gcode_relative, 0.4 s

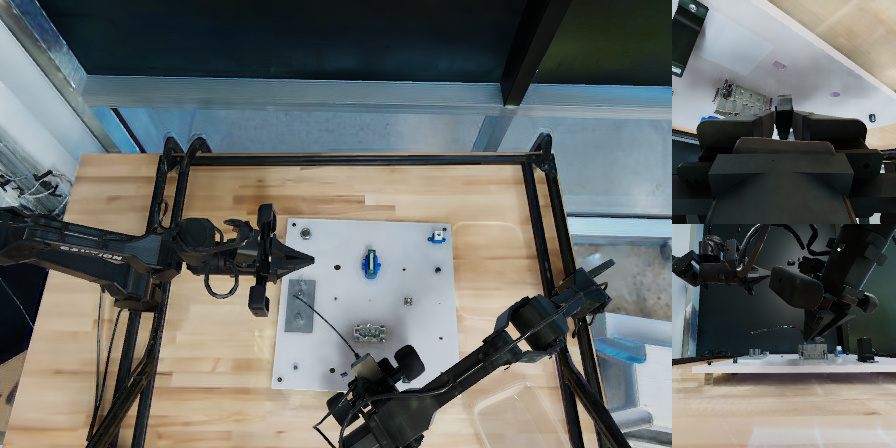R 445 138 77, 30 -61 -73, 84 54 -10, 16. Camera 482 281 1044, 1 -42 -91, -100 0 -2

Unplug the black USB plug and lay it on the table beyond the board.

G91 G1 X36.2 Y19.7 Z5.4 A-0.5 B0.6 C16.2 S0.0
